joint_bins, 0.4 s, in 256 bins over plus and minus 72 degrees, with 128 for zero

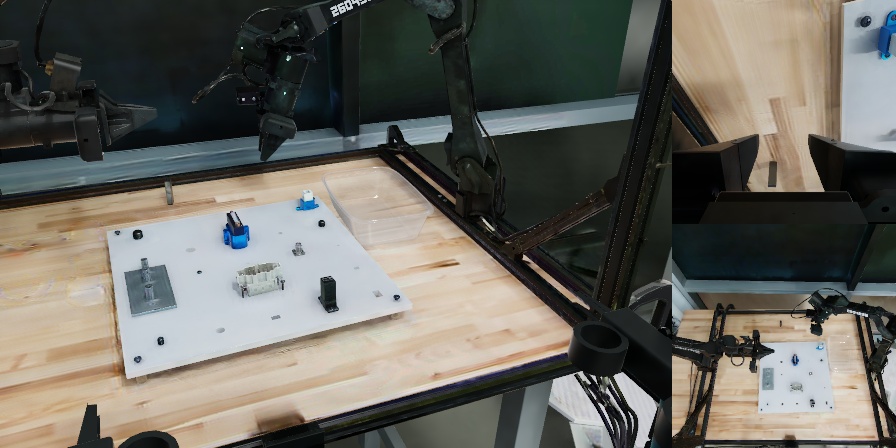R joints -37 103 79 -48 -10 -26, 337 -218 106, 34 -5 -94, 17 99 1, 45. Camera 573 850 522, -30 -83 -47, -94 34 0

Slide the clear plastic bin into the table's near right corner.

120 111 112 105 136 108 146
